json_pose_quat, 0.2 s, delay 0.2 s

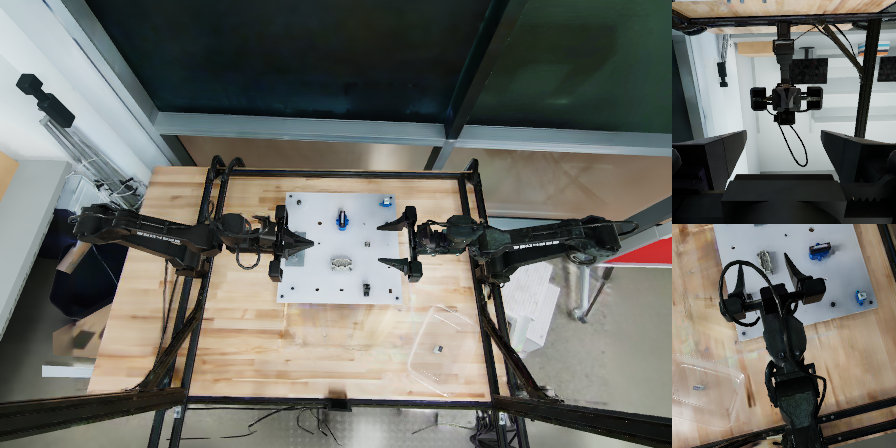R 364 -2 263, 100 0 -6, 0 100 3, 80. Camera 477 290 1023, 0 -41 -91, -100 -2 1
{"arm": {"position": [0.364, -0.002, 0.263], "rotation": [0.684, 0.009, 0.729, 0.010], "gripper": 0.080}}

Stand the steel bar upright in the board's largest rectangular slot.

{"arm": {"position": [0.347, 0.025, 0.249], "rotation": [0.633, 0.042, 0.773, 0.006], "gripper": 0.075}}
